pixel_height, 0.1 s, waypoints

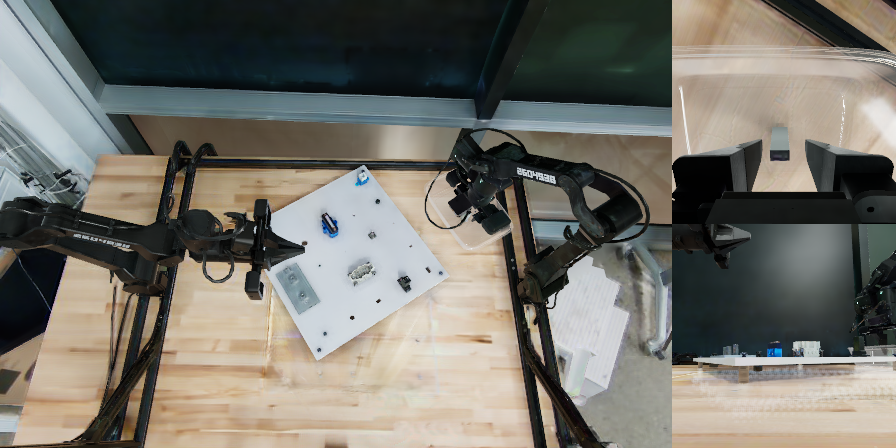R 353 1001 504, 2 100 -1, 48 -2 -88, 37. Camera 1050, 0 90 43, 100 -1 0

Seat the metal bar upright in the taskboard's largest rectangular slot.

R470212049500500499463
